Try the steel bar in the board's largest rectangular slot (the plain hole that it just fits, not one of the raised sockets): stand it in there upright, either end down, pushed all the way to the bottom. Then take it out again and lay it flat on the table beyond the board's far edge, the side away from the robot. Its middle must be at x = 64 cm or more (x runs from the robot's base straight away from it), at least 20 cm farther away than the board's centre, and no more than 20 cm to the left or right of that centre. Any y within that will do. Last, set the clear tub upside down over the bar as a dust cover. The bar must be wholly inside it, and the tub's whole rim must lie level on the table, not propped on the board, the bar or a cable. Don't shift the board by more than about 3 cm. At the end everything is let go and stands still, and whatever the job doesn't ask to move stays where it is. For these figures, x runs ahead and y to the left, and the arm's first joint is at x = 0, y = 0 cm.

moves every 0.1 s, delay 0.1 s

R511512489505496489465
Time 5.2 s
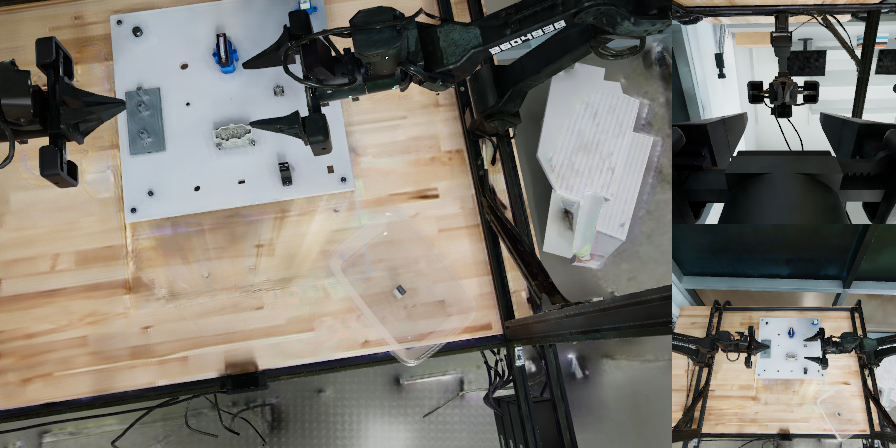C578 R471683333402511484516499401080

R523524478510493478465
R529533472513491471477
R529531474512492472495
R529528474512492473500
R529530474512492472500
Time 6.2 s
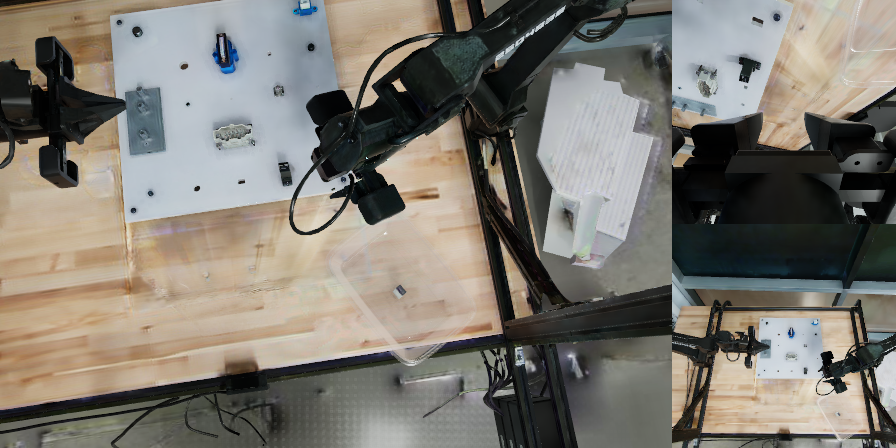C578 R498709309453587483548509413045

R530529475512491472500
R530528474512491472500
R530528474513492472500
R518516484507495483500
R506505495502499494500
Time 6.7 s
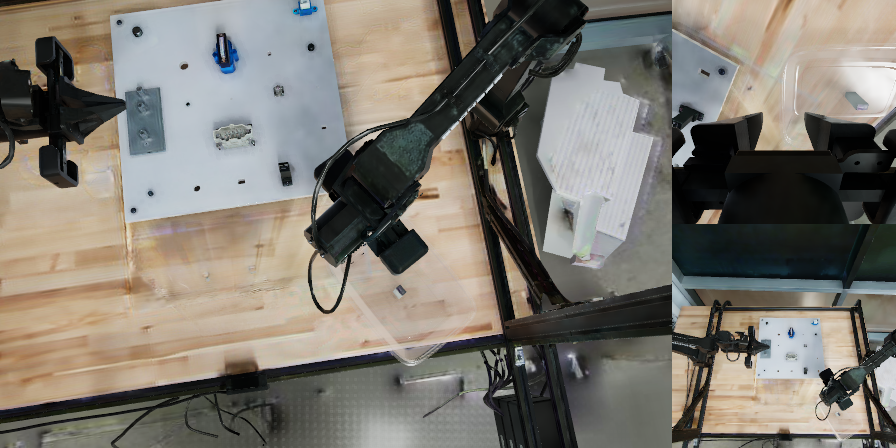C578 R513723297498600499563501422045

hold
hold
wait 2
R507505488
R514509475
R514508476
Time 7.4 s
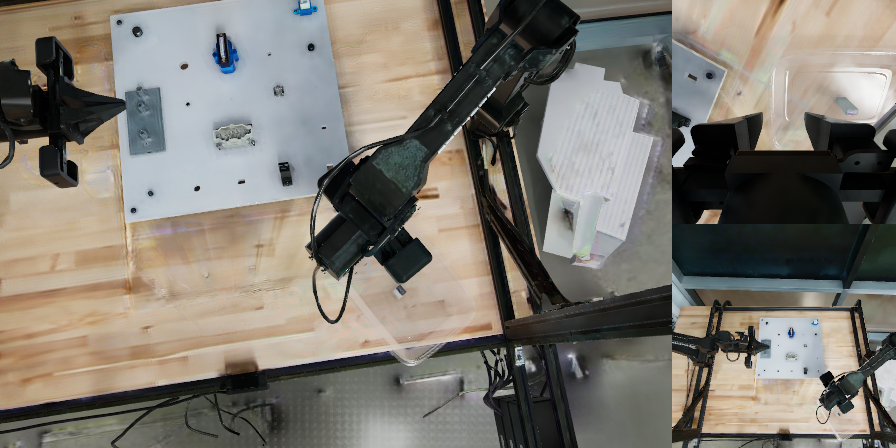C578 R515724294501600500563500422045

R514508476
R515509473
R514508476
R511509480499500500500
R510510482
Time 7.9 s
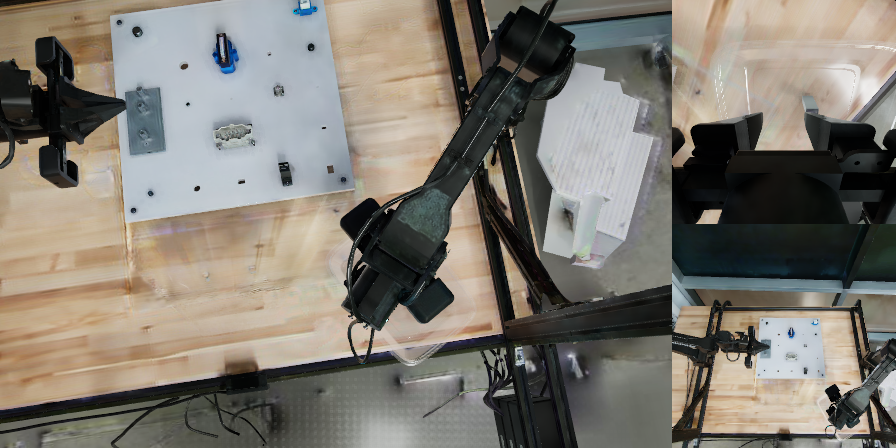C578 R522729282500600500563500422045

R510511483
R505506491
R503506494
R503509495
R503510495
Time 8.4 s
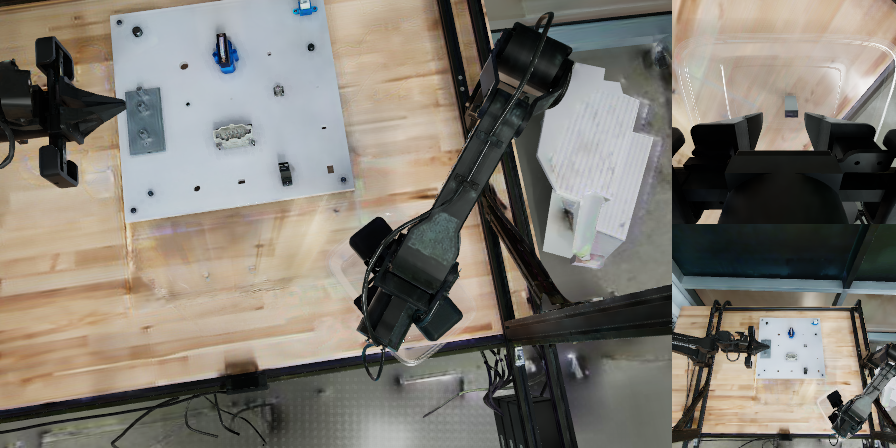C578 R526733276500600500563500422045

R502509497
R501507499
R501507500
R500506501
R500506500
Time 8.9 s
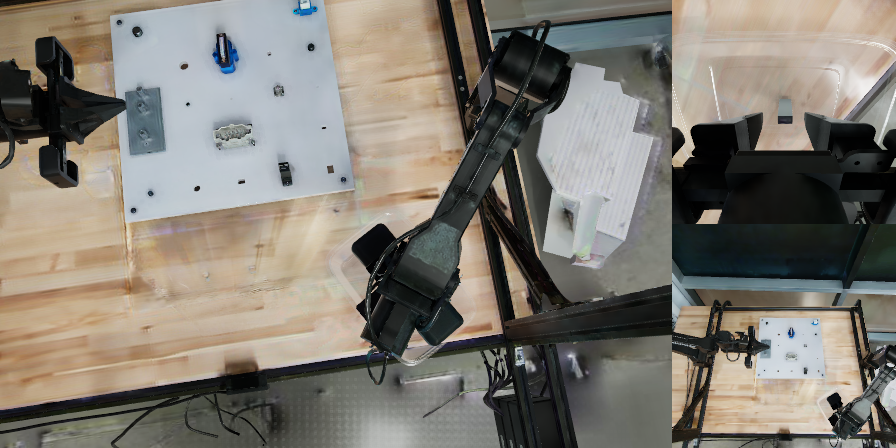C578 R526736275500600500563500423045

R500506500
R501506501
R500503501
hold
hold
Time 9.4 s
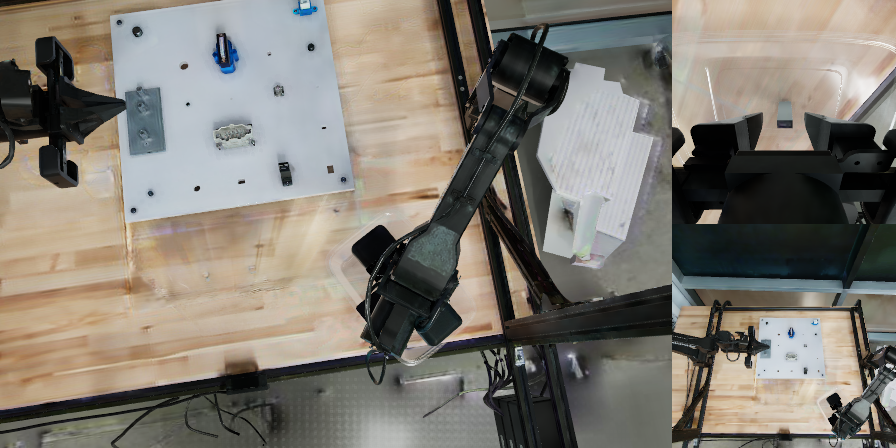C578 R526738275500600500563500423045

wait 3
R500501500500500499460
R500501500500500499460
R500499500500500500467
R500500500500500500485
R500499499500499500485
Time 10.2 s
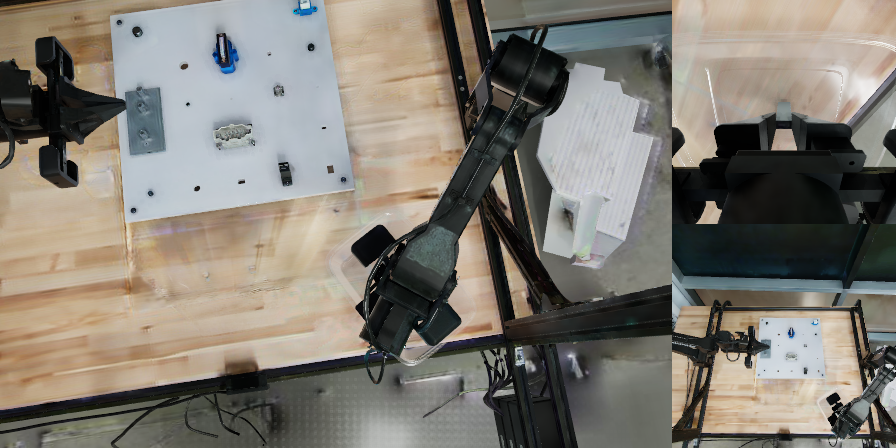C578 R526739275500600500563500422016

R500500500500499500485
hold
hold
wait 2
R499483501500501500490
R499466502
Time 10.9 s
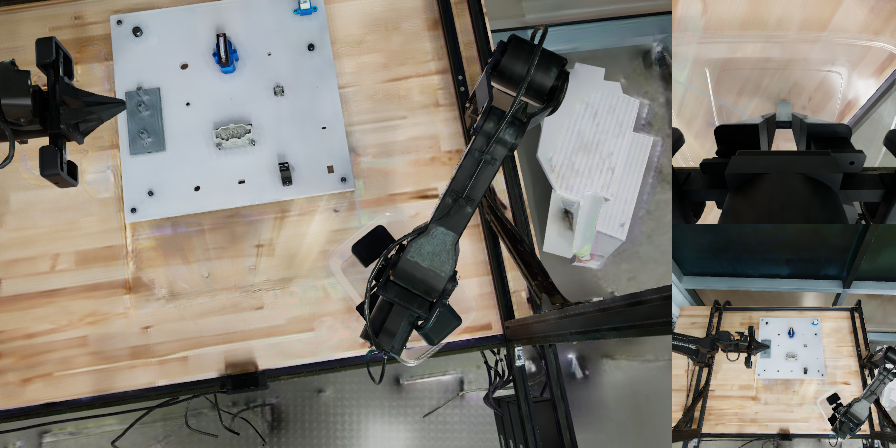C578 R526738275500600500563500423016

R494454512502505499490
R490453521504508498490
R485469528505510498490
R484487532505510497490
R483497533505510497490
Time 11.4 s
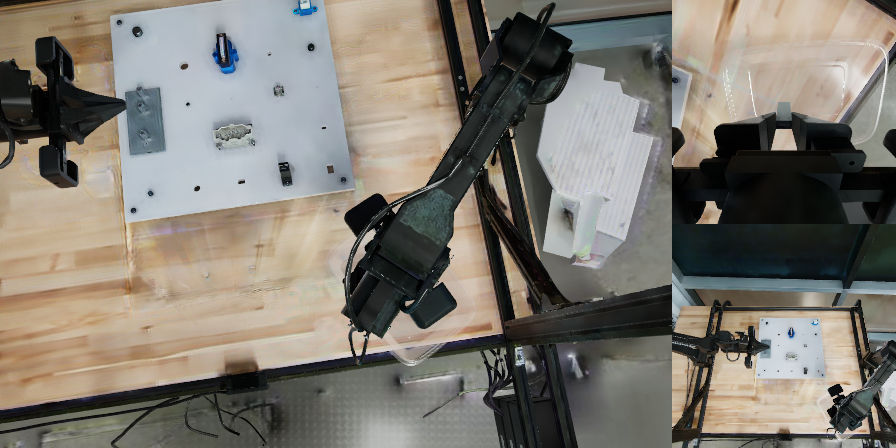C578 R522720283504600505554502416016

R490497520503506499490
R490499520503505499490
R486500527504507498490
R482500534505510497490
R487500525504507498490
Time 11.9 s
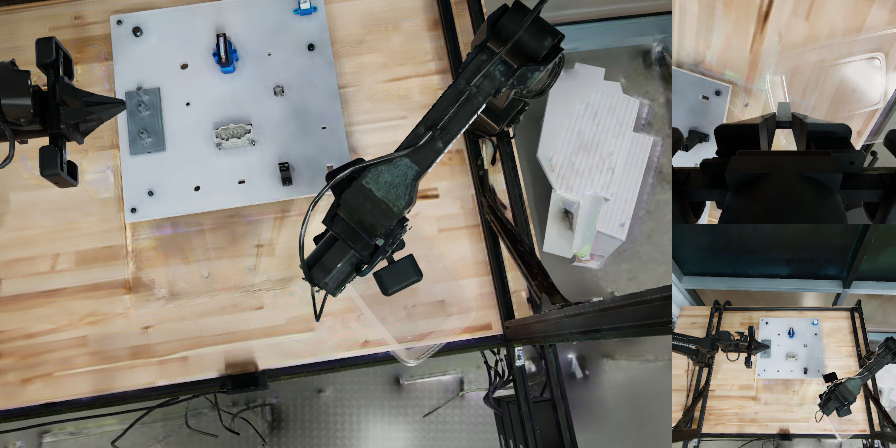C578 R514719296508599510543506410016

R488500524504507498490
R485501528504508498490
R481500533505509498490
R487500524503506498490
R488501523503506498490
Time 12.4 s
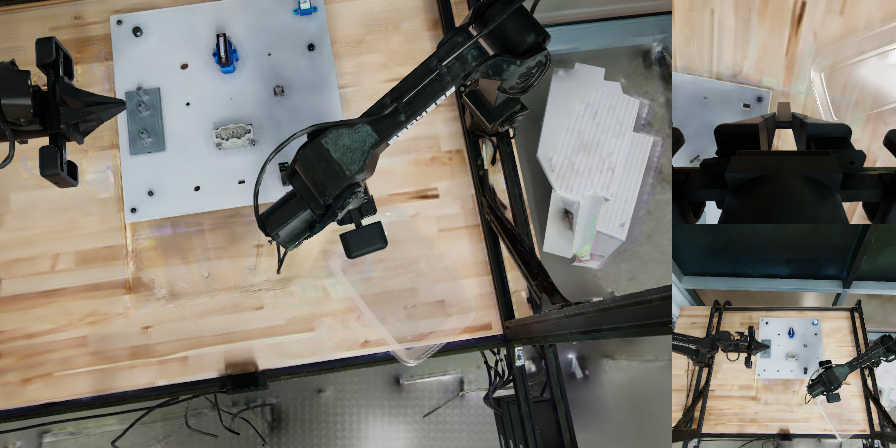C578 R507719310513598516530512405016

R485502528504508498490
R483502530504509498490
R490501520503505499490
R493508513502502500490
R494513510
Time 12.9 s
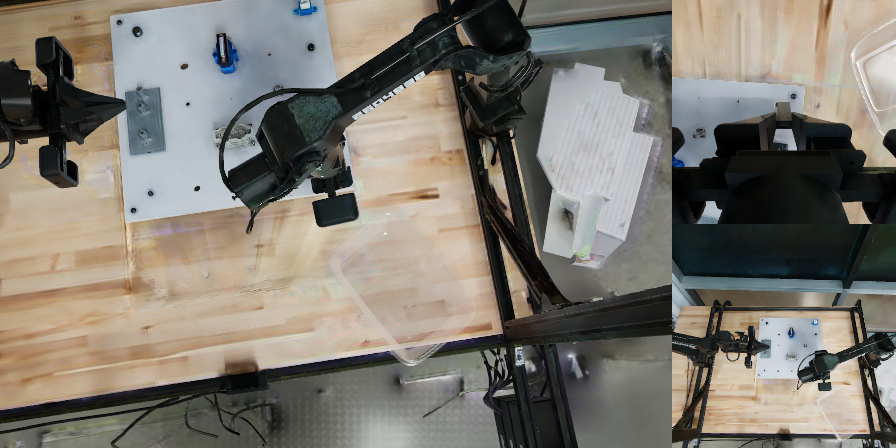C578 R501720321518596520521516403016

R494515511501502499490
R497509506
R499507504
R498508504
R498509504
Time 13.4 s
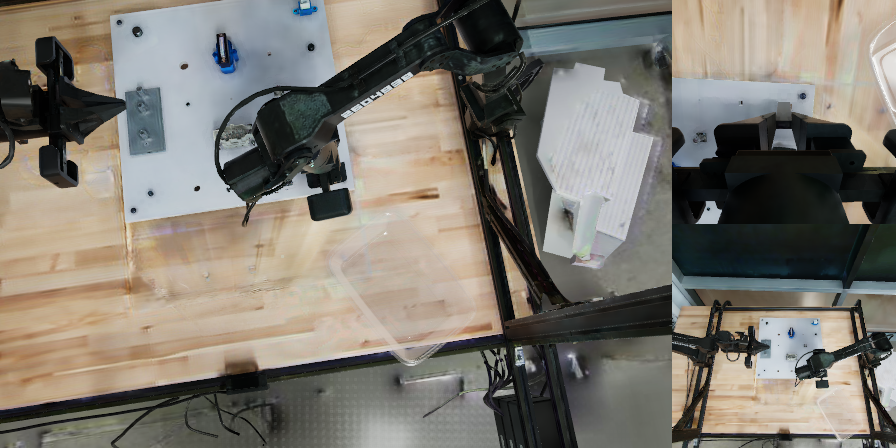C578 R499725325519596520519517403016

R498507503
R499506503
R499506503
R499506503
R499506502
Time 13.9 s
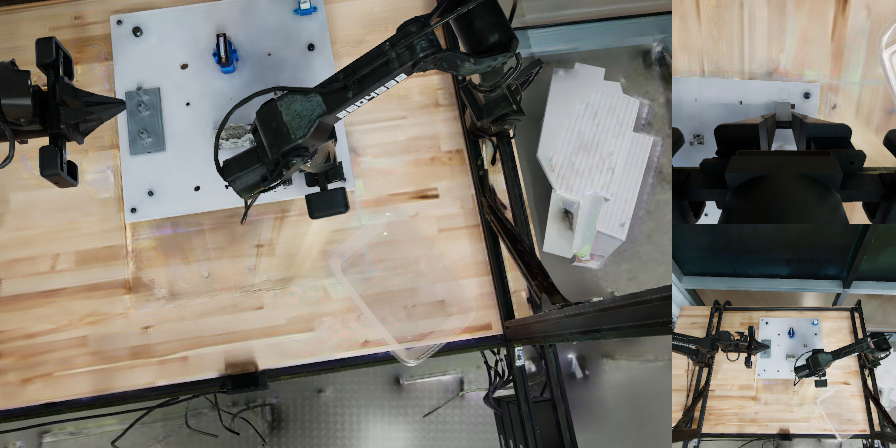C578 R499728326519596520519516403016

R500504502
hold
hold
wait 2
R500504501
R500508500
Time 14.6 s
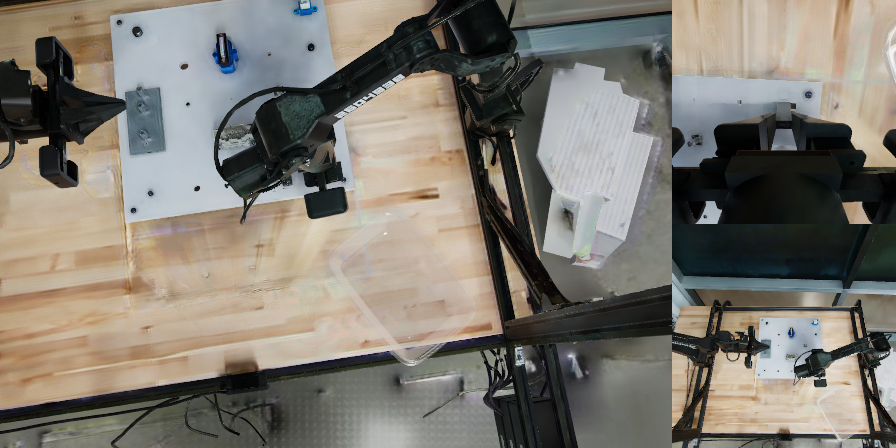C578 R498730326519596520519516403016

R500508499
R499507498
R498504496
R498502495
R498502495499500500490
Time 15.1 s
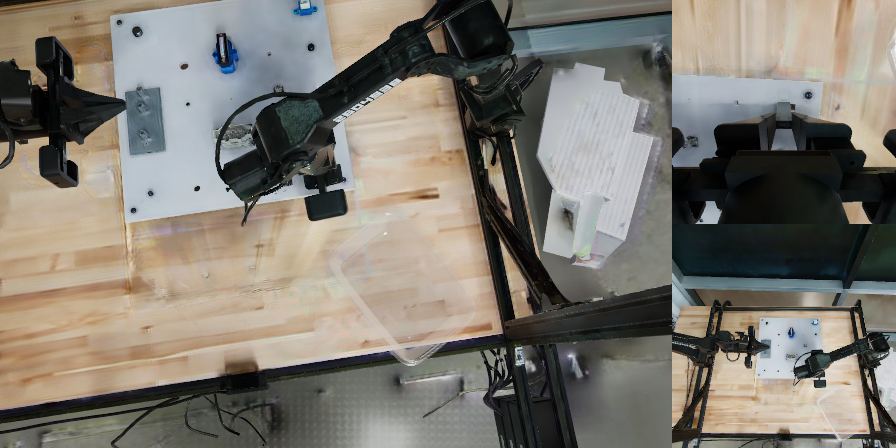C578 R498732326518596521520517403016

R498502495
R500503498495500504490
R502503501492501507490
R503504502490501508490
R502504502491501508490
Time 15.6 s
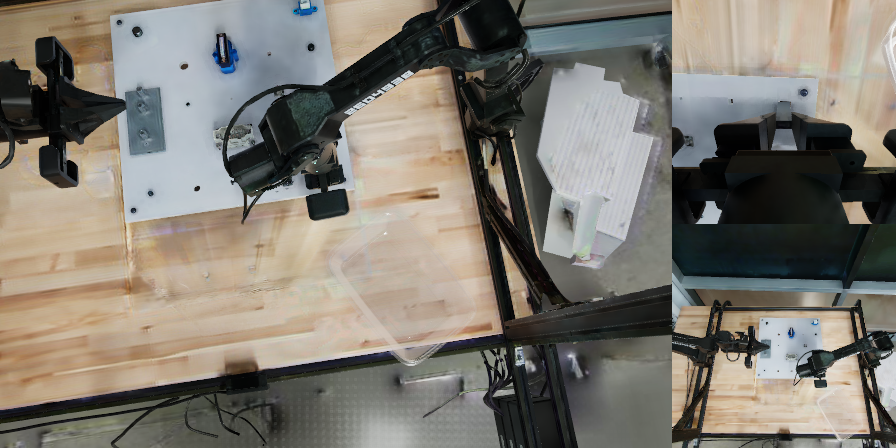C578 R498732325512598513518511402016

R502504502491500508490
R502504502490500508490
R501501502494500505490
hold
hold
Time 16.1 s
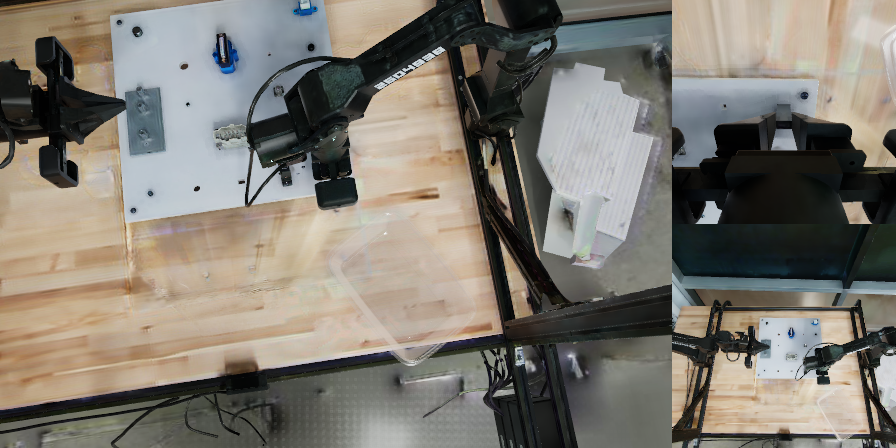C578 R499734326501600499517499401016

hold
R500504500
R500508500
R500509500
R500505500
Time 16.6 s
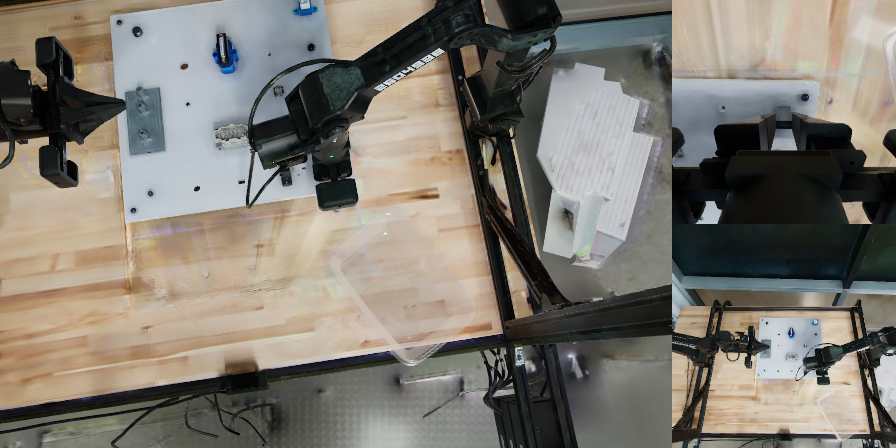C578 R499736326501600499517499401016

R500505500
R500506501
R501507501
R501507500
R500506500
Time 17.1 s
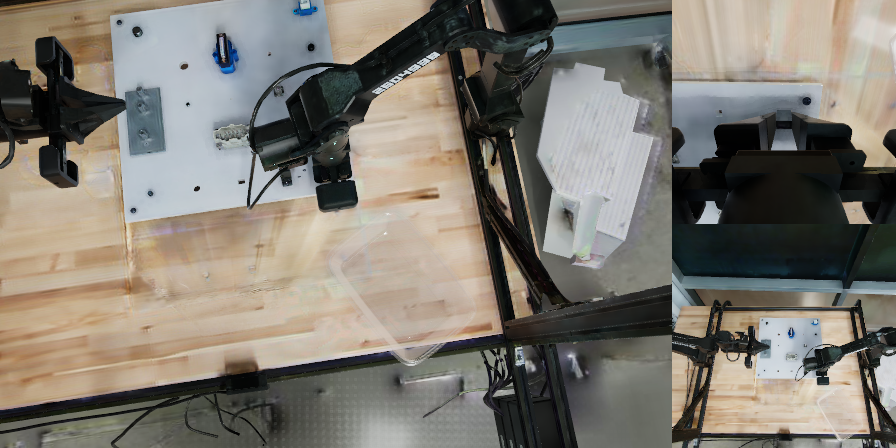C578 R499739326501600499516499401016

R501504500
R501502501
R501502501
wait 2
R500501500500500500514
R501502500500500500511
R501502500501500500509
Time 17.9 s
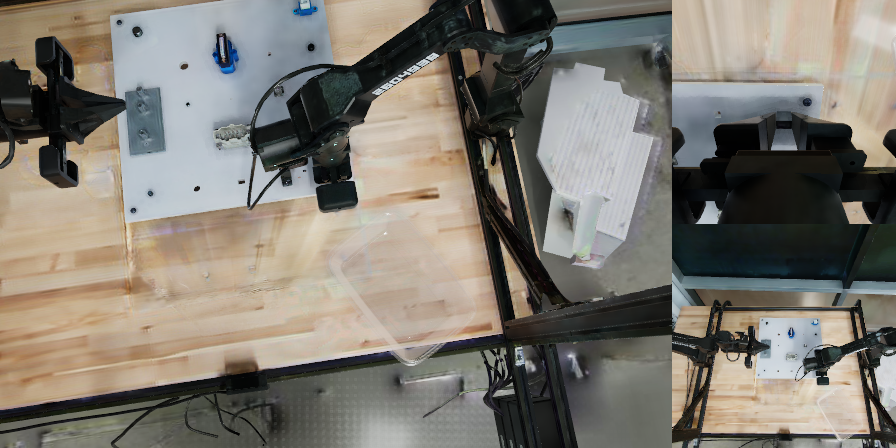C578 R498739326500600499516499401020

hold
R501502499
R501502499
R501502500
hold
hold
R502502500
R501502500
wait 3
R501501500499500499475
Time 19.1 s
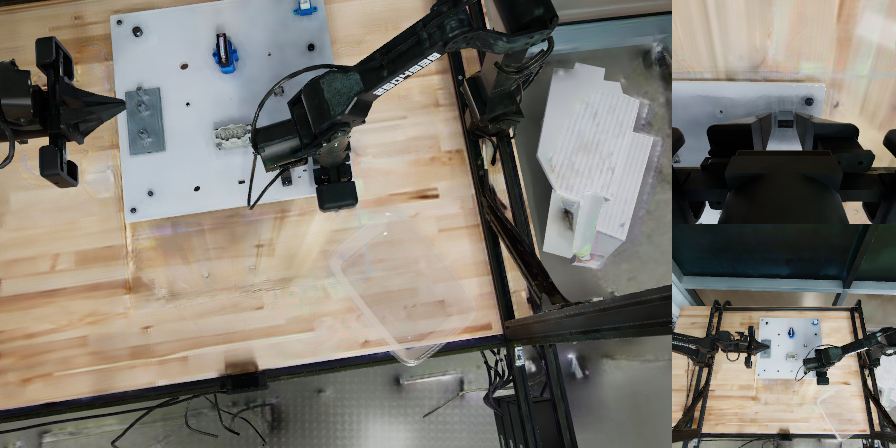C578 R498739327499600500517500401025

R501501500500500499475
R501501501500500499485
R501501501500500499485
R501501501500500499485
R501501501
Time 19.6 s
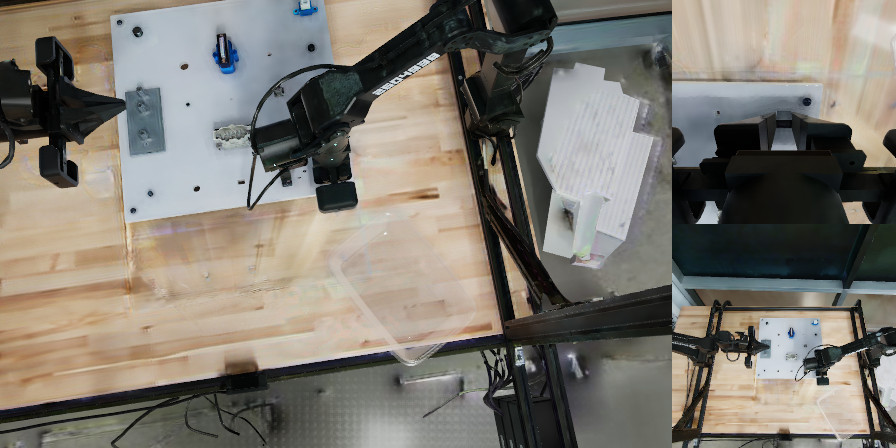C578 R498739326500600498516498401016

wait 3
R501486501
R500472501
R499462500500500502490
R497459499500500504490
R487455498498500512490
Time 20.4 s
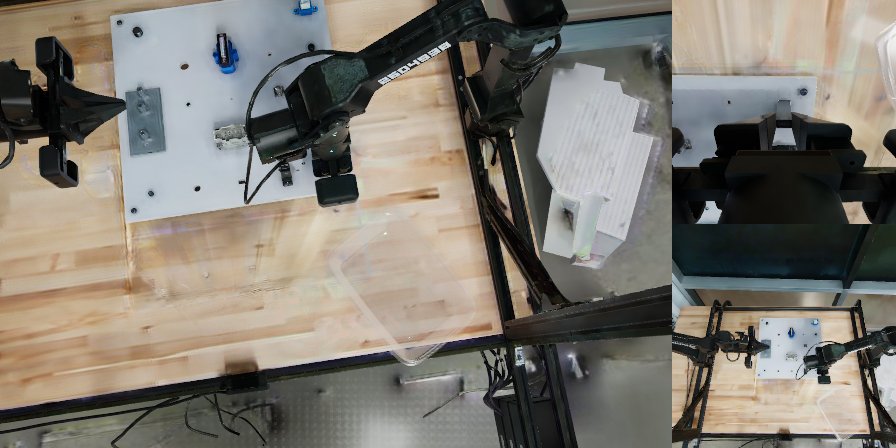C578 R498729326500600499517499401016

R477451496496499519490
R458468492496498524490
R443486489496498526490
R435498488496498526490
R434500488495499525490
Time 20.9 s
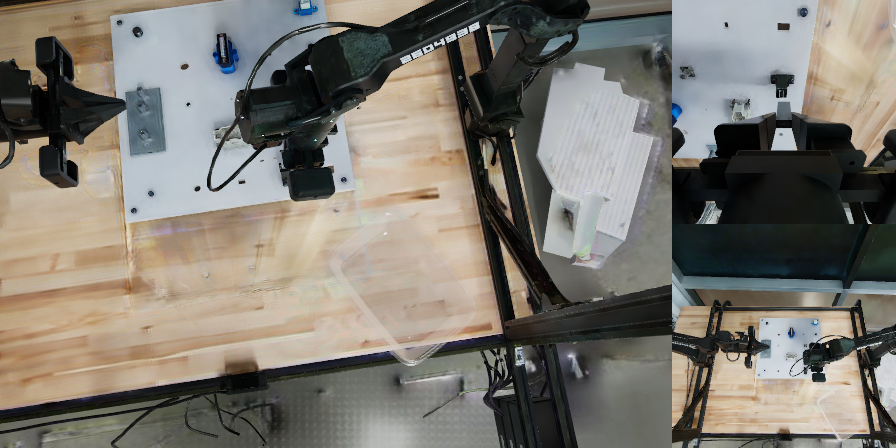C578 R480715322466594493519499402016

R433501488495499525490
R433501488496498525490
R434505489496498524490
R436510490496498522490
R437514491495498521490
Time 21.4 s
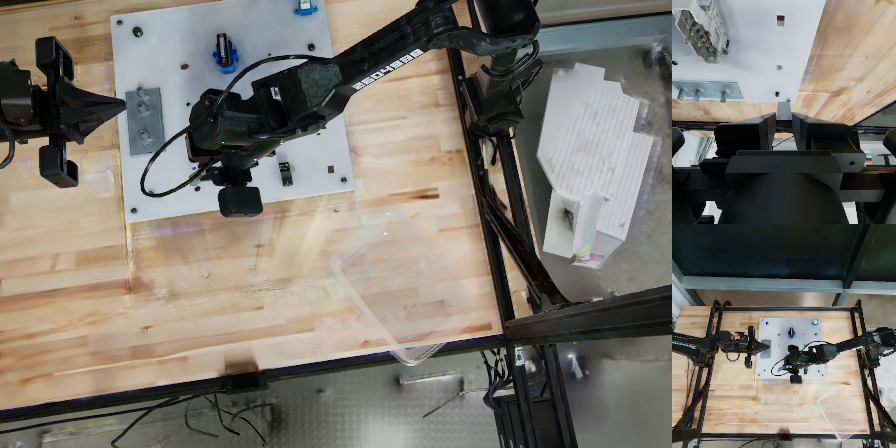C578 R446719317432571485522501402016

R436514491495498521490
R439514491496498517490
R442514491497499514490
R447511489498499509490
R452511489499500505490
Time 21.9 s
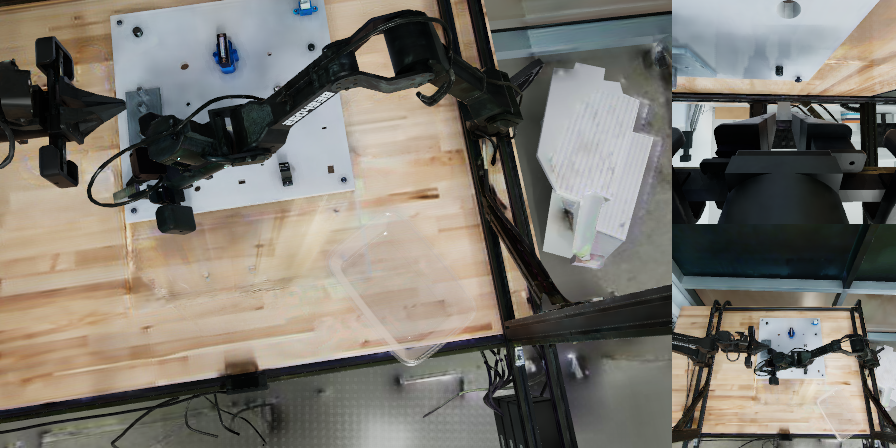C578 R416728312415549479524501403016

R458510490
R461511491
R472514494501500497490
R482514495501500495490
R489513497501500494490
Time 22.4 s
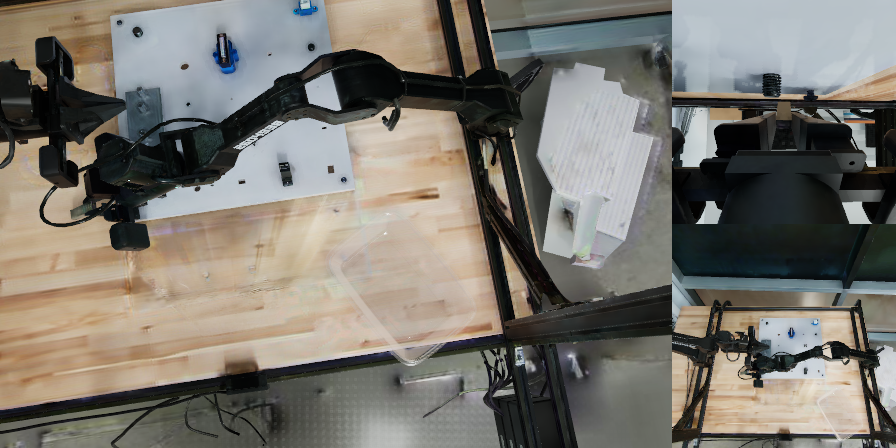C578 R398736308415549479524501403016

R490514497501500494490
R494507499501500496490
R498501499
R499497499
hold
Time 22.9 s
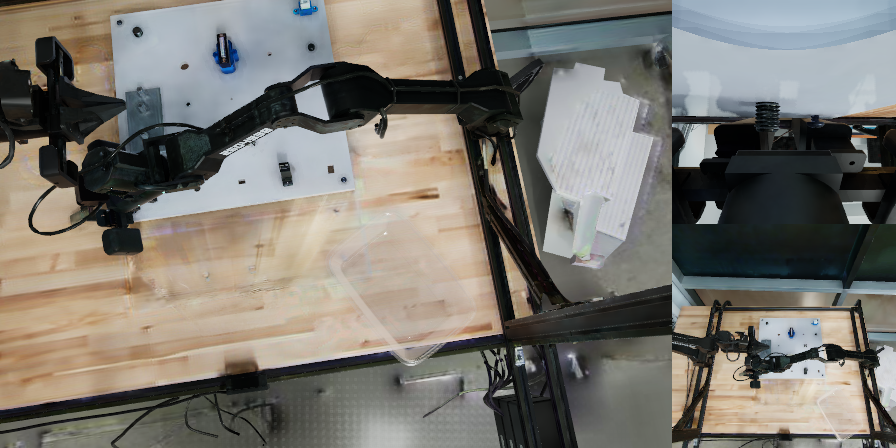C578 R395742307419555480524501403016

R499498500
R499498500
R500498499
hold
hold
R499498500
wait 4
R500500500500500500521
R500499500500500500521
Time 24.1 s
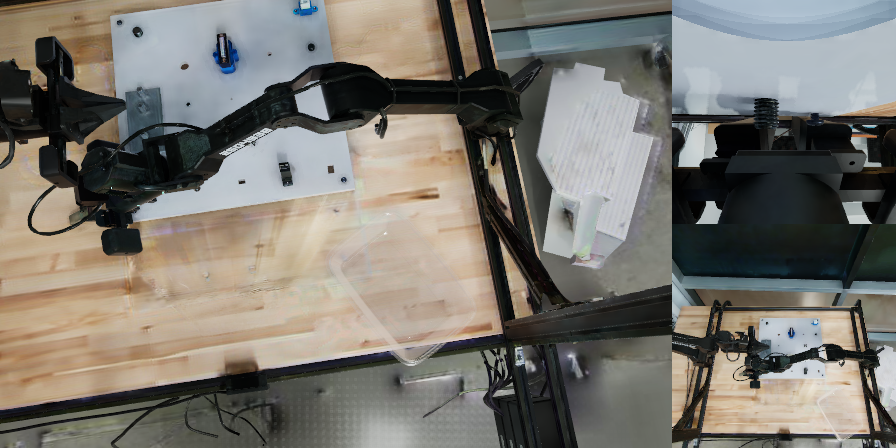C578 R395741307419555480524501403017

R500499499500499500517
hold
hold
hold
R508489502499500505500
R515477504497500510500
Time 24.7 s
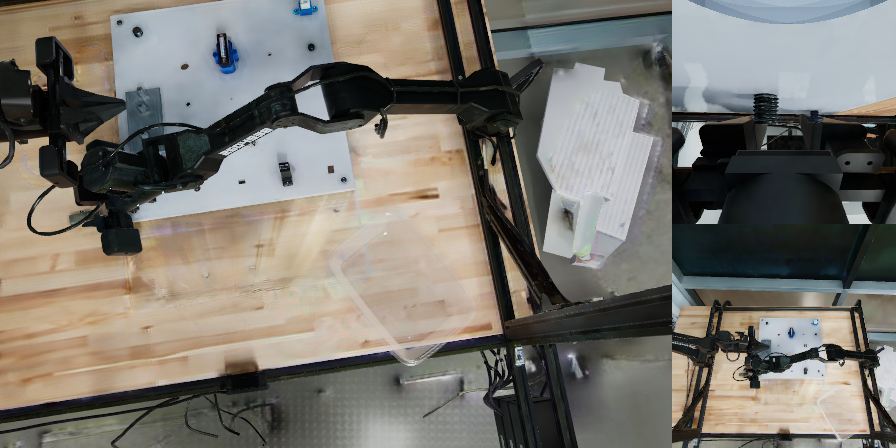C578 R396741307419554480525501403035

R531472508498500508500
R544474511499500503500
R555478509500499499500
R561481505501498496500
R562484489503494491500
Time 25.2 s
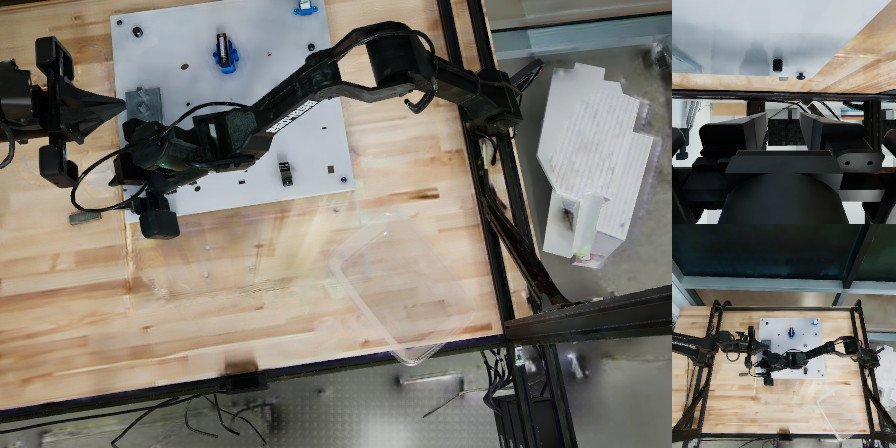C578 R415727311415548478525501403035

R560486475504491488500
R559486466505489486500
R559486465505489486500
R556488467507488486500
R554491469507486486500
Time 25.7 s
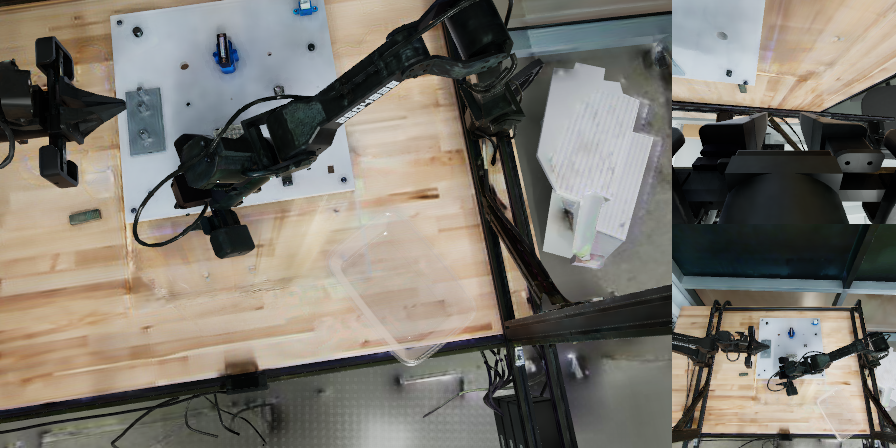C578 R445719298431566470541501409035

R547495474510480488500
R542499478513475489500
R538501481515472489500
R537501481515472489500
R537504482515472488500
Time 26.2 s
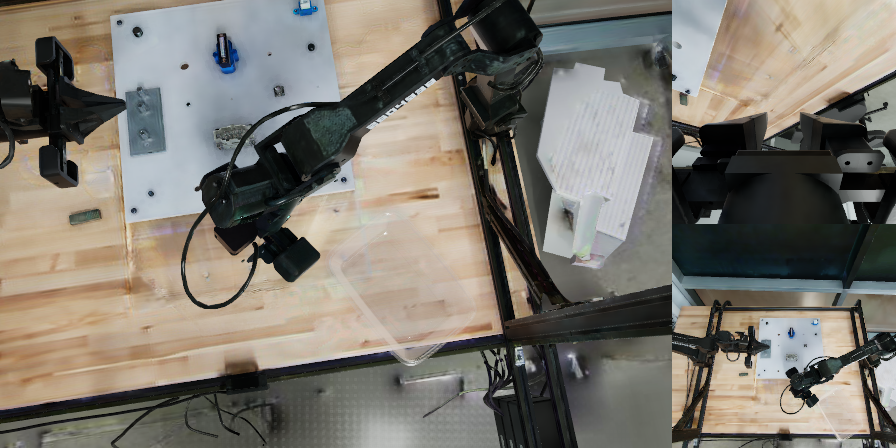C578 R468717286461585465573506432035

R537504482515472488500
R537503483514472489500
R537502483514472489500
R537502483515472489500
R537503483515472488500
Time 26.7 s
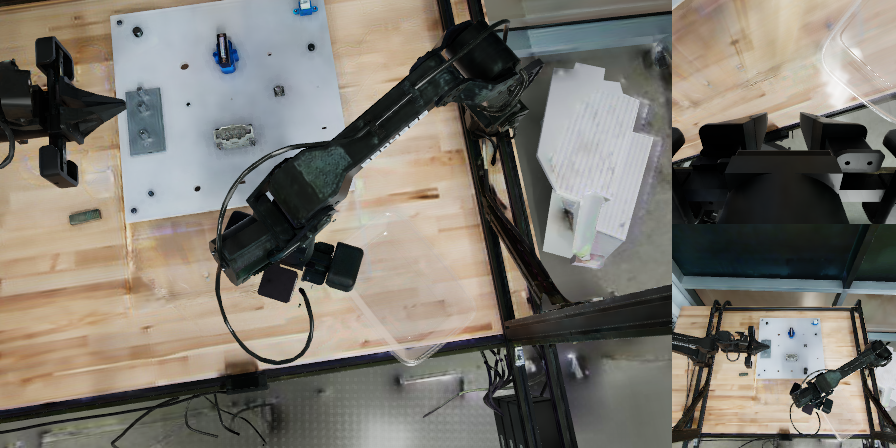C578 R487718278495597477597499476035

R537502483515472489500
R536502484515472489500
R521501491509483493500
R507501498503495497500
hold
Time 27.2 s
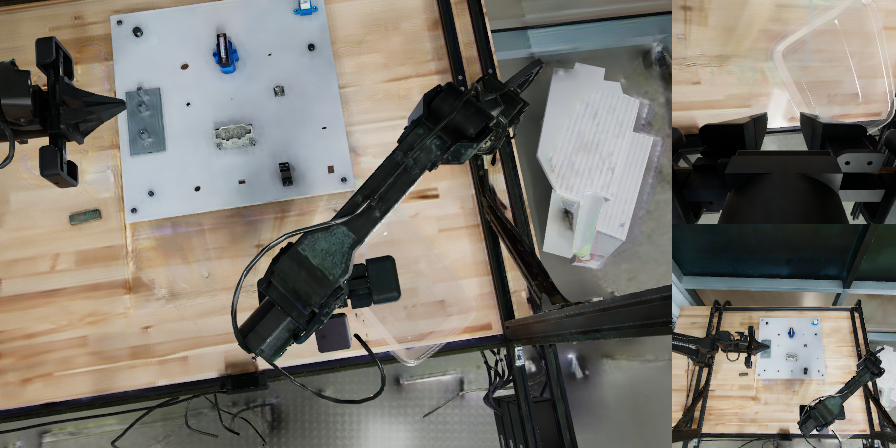C578 R502718272517599500597484515035

hold
hold
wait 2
R512505488500488499500
R522510476500477498500
R528511470500471498500
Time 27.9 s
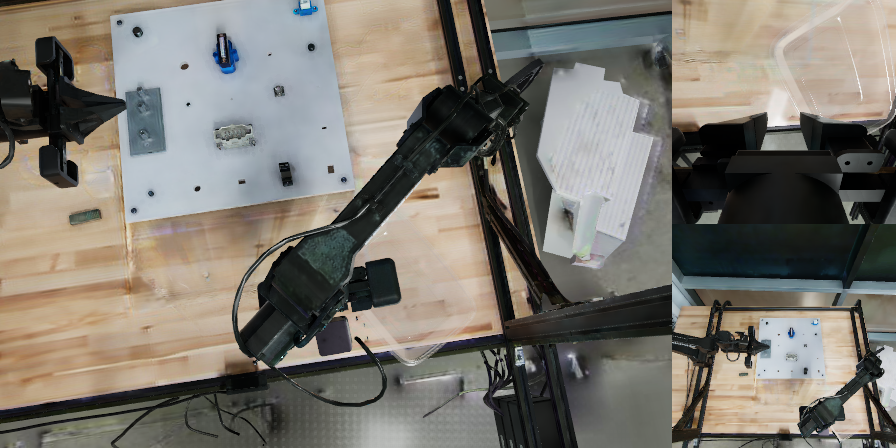C578 R504720269517599501596483523035

R527512470499472499500
R524514476499476499500
R521517481501479498500
R515522493504488497500
R509526502506495496500
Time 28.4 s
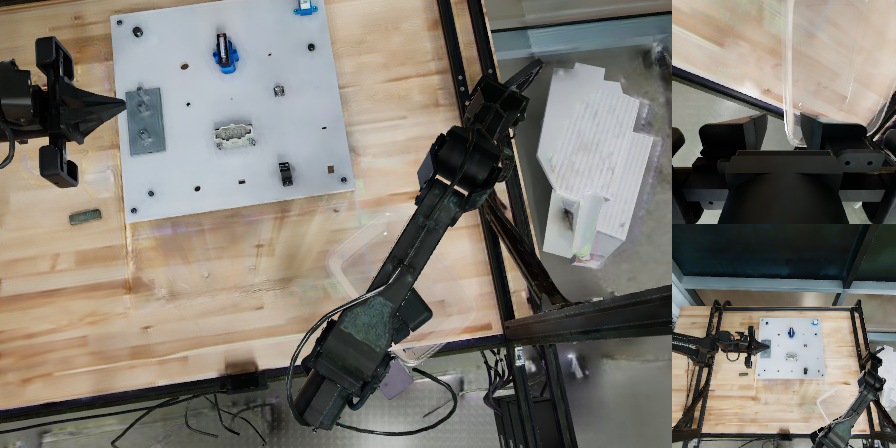C578 R516727257519598509577479561035

R507525506507499496500
R505521505506499497500
R502511503504500498500
R501504501
hold
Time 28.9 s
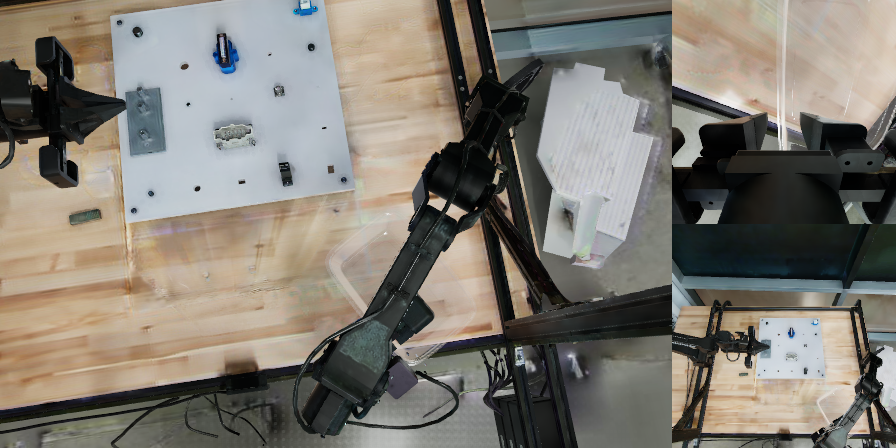C578 R519737259524595519574470560035

hold
hold
R499499500499500500464
R500499499499500500464
R501500500500500500477
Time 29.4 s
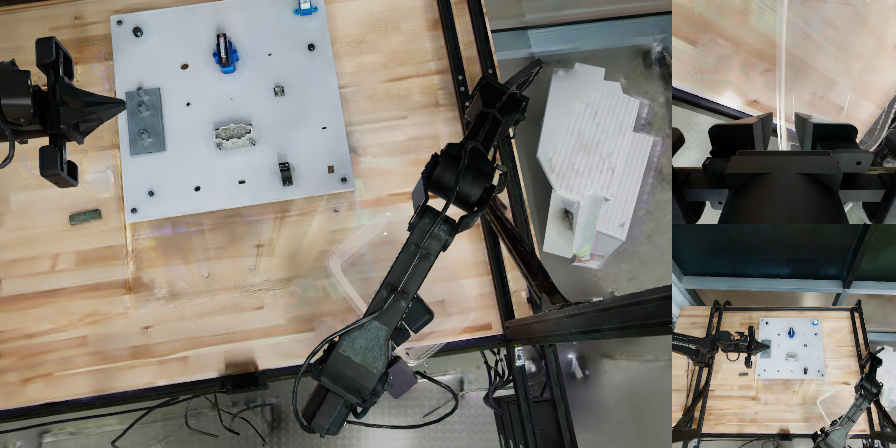C578 R519736259524595518574470560015

R500499500500500501493
R499500500500500500494
R500500500500500500494
hold
hold
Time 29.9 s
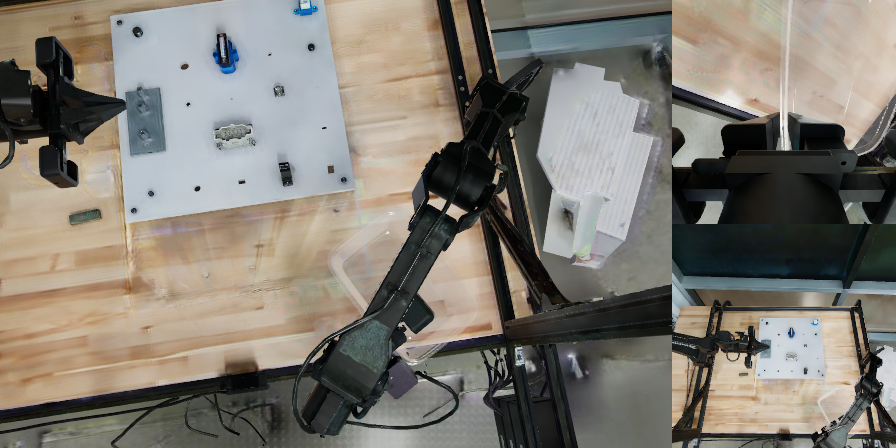C578 R519736259524595518574470560007

hold
hold
R499485499496500502494
R498469496492501504494
R494456495490502508494
R489452495489503511494
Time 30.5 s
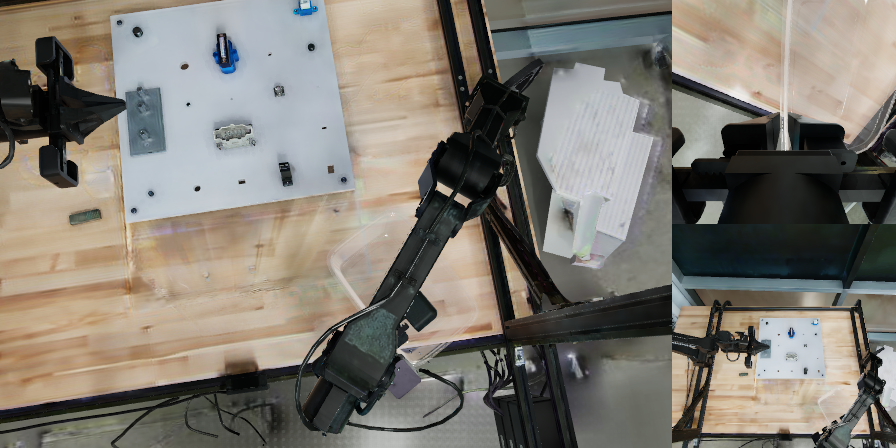C578 R519729258520597512575477562006

R481446496488504515494
R475442495487504518494
R471449503490505518494
R470459511495507517494
R470468518495508518494
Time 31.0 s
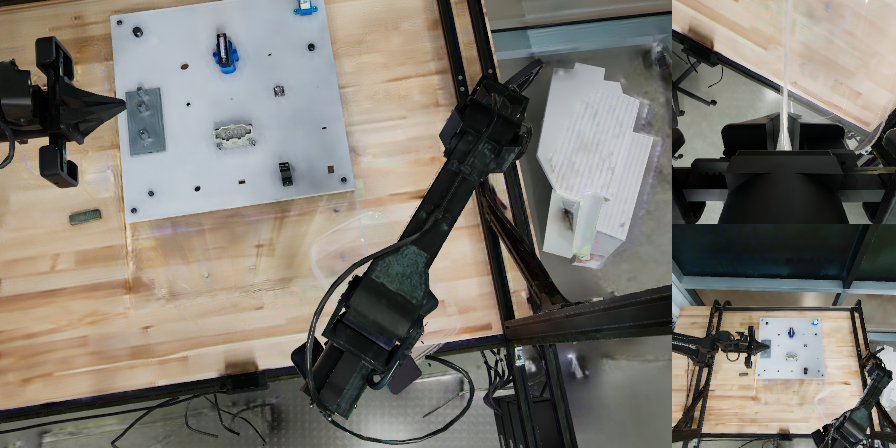C578 R508704257494600493581508558006

R470471520492508520494
R469473521489508522494
R468473521487508523494
R468474521486507524494
R468476522487507524494
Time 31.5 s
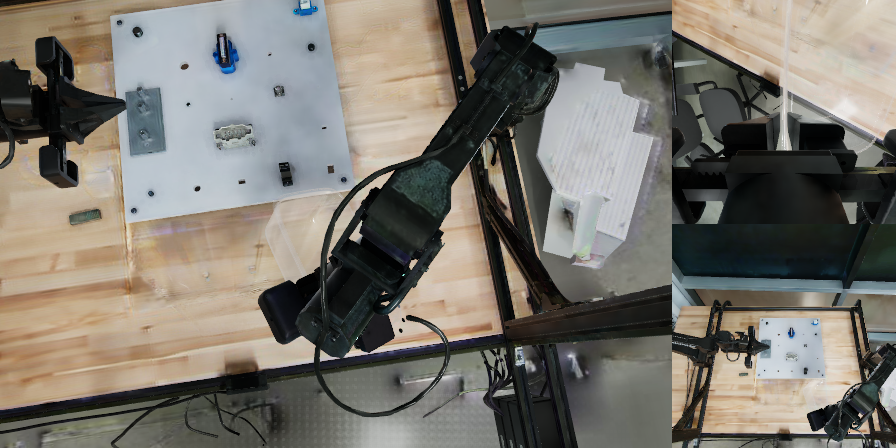C578 R492691267458588481578547542006

R460483523488506525494
R454491523490506526494
R448499524491506526494
R446501524491506526494
R445502525491506527494
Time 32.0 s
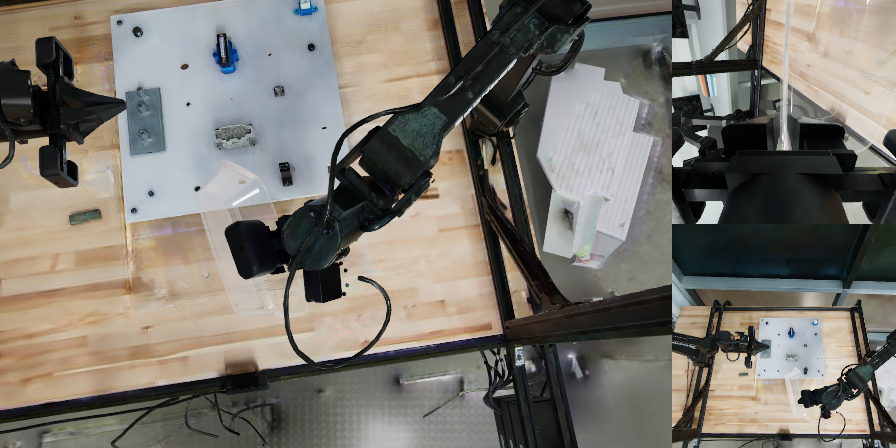C578 R469687278423557472553582522006

R445501524491506527494
R445502523491505526494
R445502523492505525494
R442505512494504518494
R440506501496502512494
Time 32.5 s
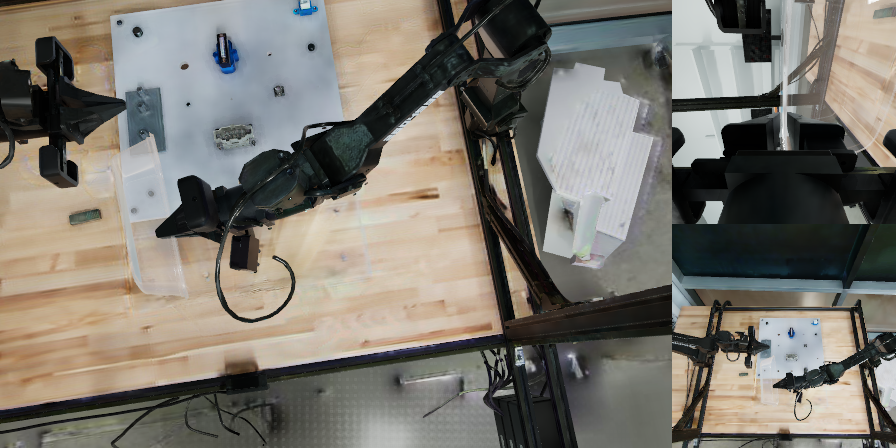C578 R440689289404515475514599505006

R437507493497500509494
R436508491499500507494
R440510492499500505494
R445511492499500504494
R455512494
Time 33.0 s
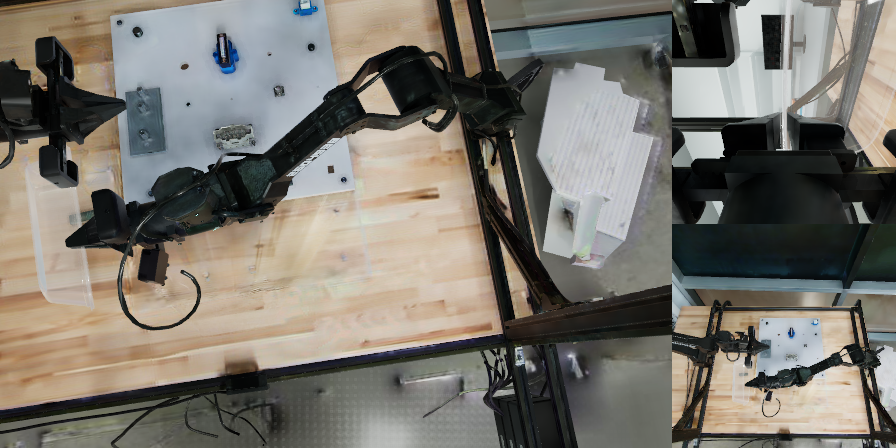C578 R409695286403502476502600501006

R462516497
R469517498
R473515498
R480514498
R486515498
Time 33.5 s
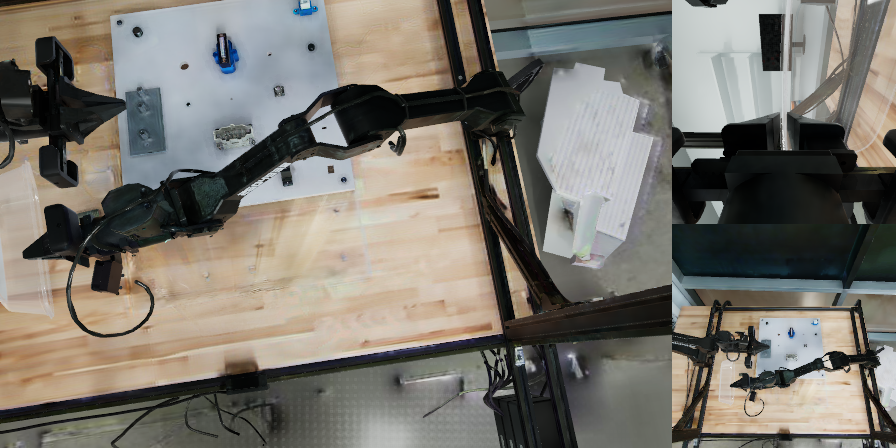C578 R392704284403502476501600501006

R490515499
R492513499
R496508498
R498502499
hold
